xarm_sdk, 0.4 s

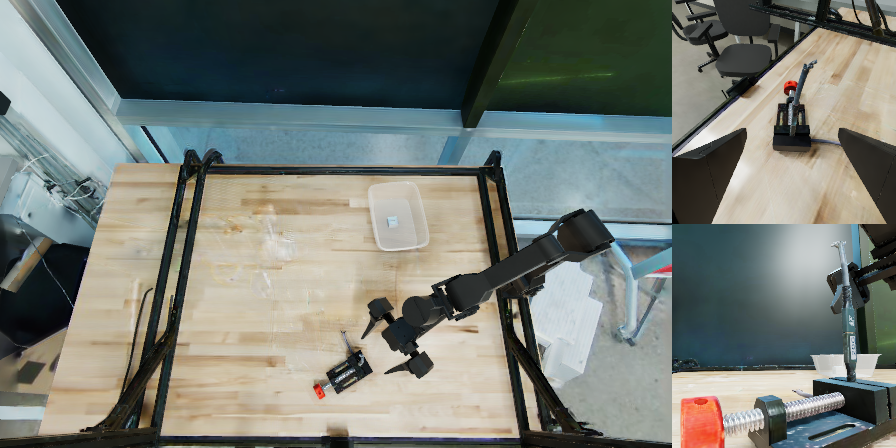R 376 186 115, 66 45 -60, 56 -83 -1, 86. Camera 473 306 1051, 0 -43 -90, -100 -1 1
arm.set_servo_cartesian([376.1, 186.4, 115.0, -179.5, -52.8, 33.6])
arm.set_gripper_position(850)

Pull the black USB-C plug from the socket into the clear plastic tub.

arm.set_servo_cartesian([386.5, 191.1, 109.2, -179.5, -52.8, 33.6])
arm.set_gripper_position(501)
